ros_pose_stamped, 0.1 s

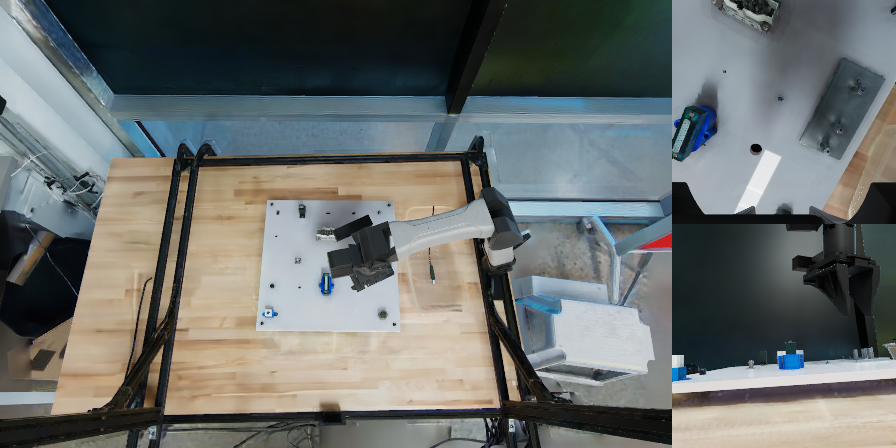R 353 72 118, 4 -18 -98, -91 -41 4, 47. Camera 439 317 1078, 0 -39 -92, -100 2 -1
pose: {position: {x: 0.3530, y: 0.0723, z: 0.1180}, orientation: {x: 0.837, y: -0.540, z: 0.066, w: 0.064}}
gripper: {position: 0.0469}

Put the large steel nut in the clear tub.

pose: {position: {x: 0.3442, y: 0.1002, z: 0.0954}, orientation: {x: 0.842, y: -0.538, z: 0.034, w: 0.037}}
gripper: {position: 0.0384}
